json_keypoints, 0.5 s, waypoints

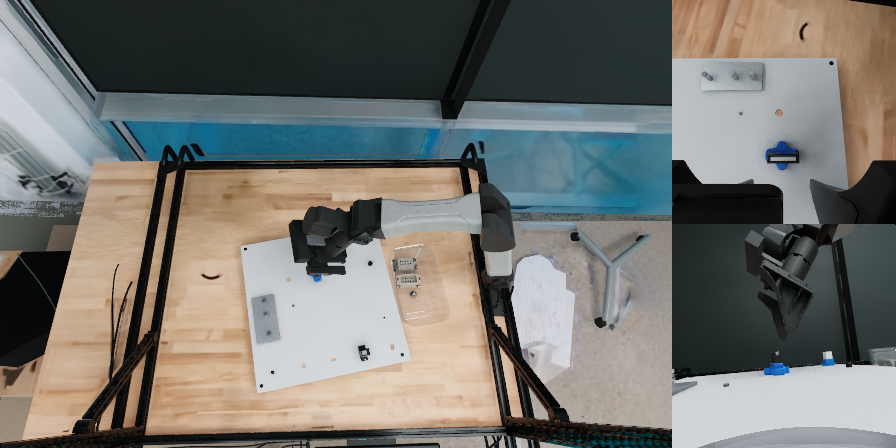R 453 -24 109, 49 9 -87, 18 -98 0, 67. Camera 451 302 1063, -2 -41 -91, -100 1 2
{"arm": {"points": [394.4, -34.5, 212.7, 445.6, 19.3, 108.8, 461.2, -66.7, 108.7]}}

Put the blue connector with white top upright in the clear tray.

{"arm": {"points": [421.9, -33.8, 165.0, 472.1, 20.3, 60.9, 488.4, -65.2, 60.7]}}
